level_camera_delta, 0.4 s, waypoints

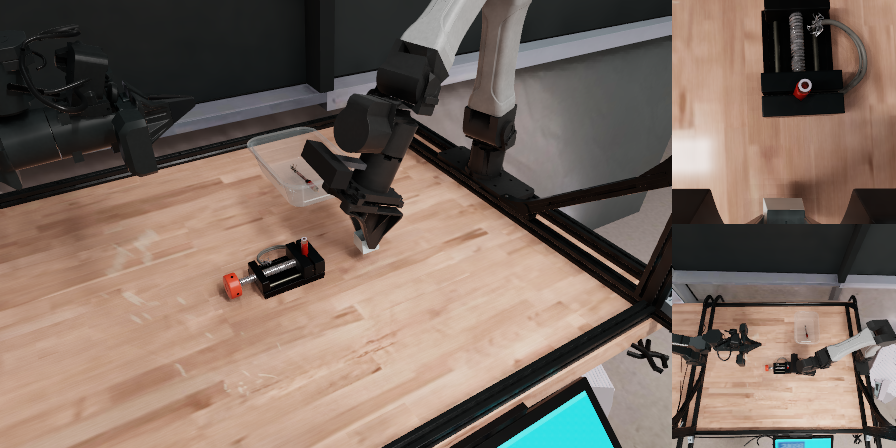R 58 501 655, -35 92 -17, -46 -1 89, 27. Camera 541, 1 59 81, 100 -1 0

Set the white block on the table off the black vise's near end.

R481519517496493503473
